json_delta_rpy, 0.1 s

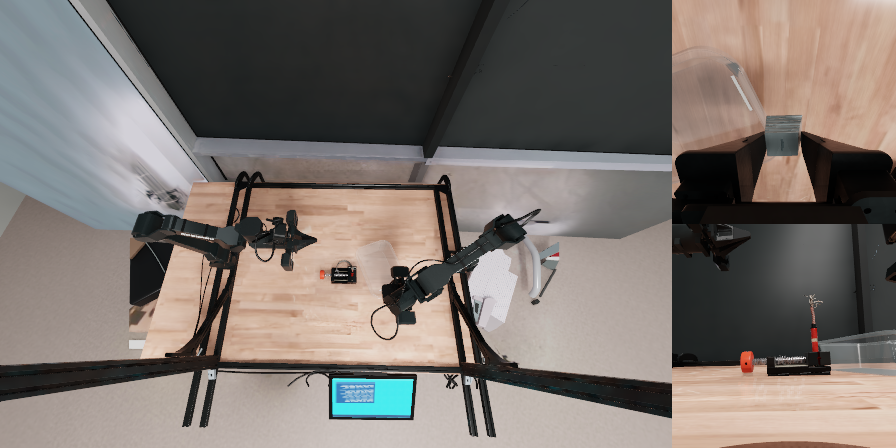R 267 147 94, 25 1 -97, -4 100 0, 29. Camera 460 315 1058, 2 -42 -91, -100 -3 -1

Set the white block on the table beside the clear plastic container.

{"arm": {"position": {"x": -2.4, "y": 10.0, "z": -5.7}, "rotation": {"roll": 0.0, "pitch": 0.1, "yaw": -2.8}, "grip": 0.00}}
